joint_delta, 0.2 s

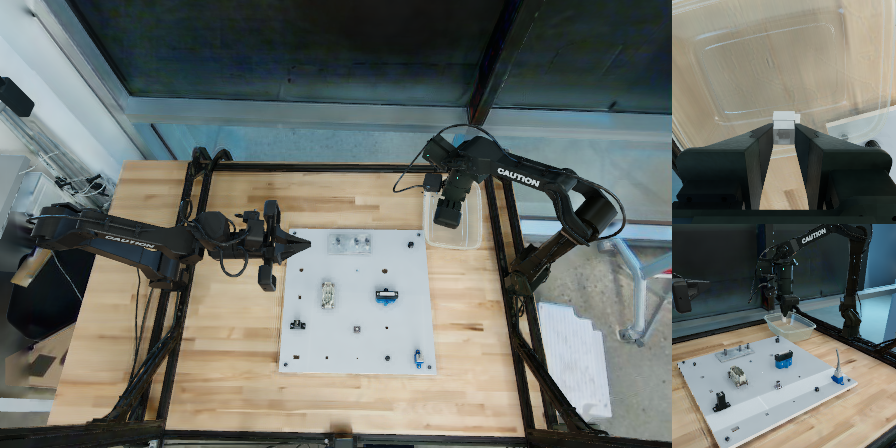R joints -46 90 64 -64 0 -28, 188 -192 100, 1 0 -100, 30 96 0, 16. Camera 467 306 1038, 2 -43 -90, -100 -2 -1

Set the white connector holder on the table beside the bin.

R483572599472499461484
